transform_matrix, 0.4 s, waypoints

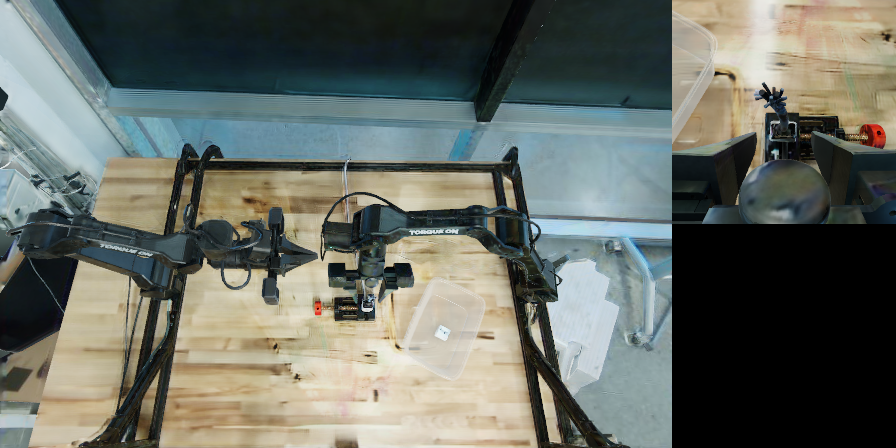R 418 45 96, 1 50 -86, 100 2 2, 50. Camera 502 288 1044, -1 -42 -91, -100 -1 1
matrix: -0.024 1.000 0.008 0.418 0.865 0.017 0.502 0.045 0.502 0.019 -0.865 0.096; gripper: 0.050

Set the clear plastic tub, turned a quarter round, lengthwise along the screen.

matrix: -0.136 0.991 0.004 0.392 0.881 0.119 0.458 0.015 0.453 0.066 -0.889 0.115
